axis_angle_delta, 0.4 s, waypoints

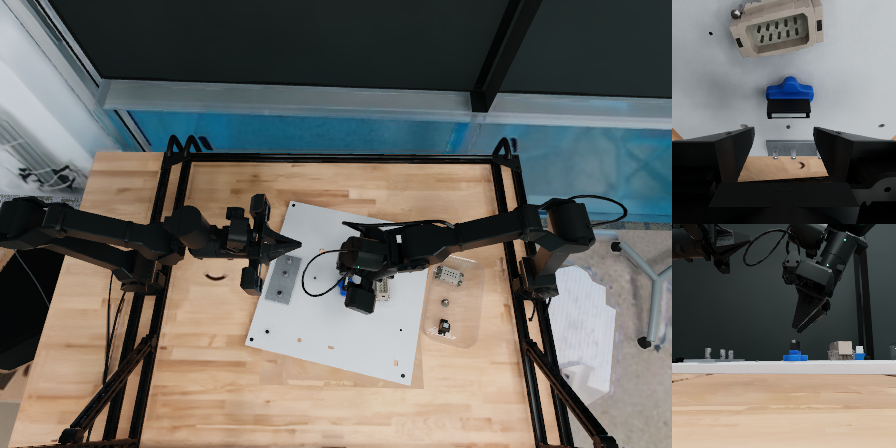R 431 3 100, 48 -10 -87, 20 98 0, 58. Camera 456 307 1022, 1 -42 -91, -100 -2 0

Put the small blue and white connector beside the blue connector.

position: -8.0 -4.7 4.1; rotation: 0.08 0.99 0.15 6.3; gripper: 5.9
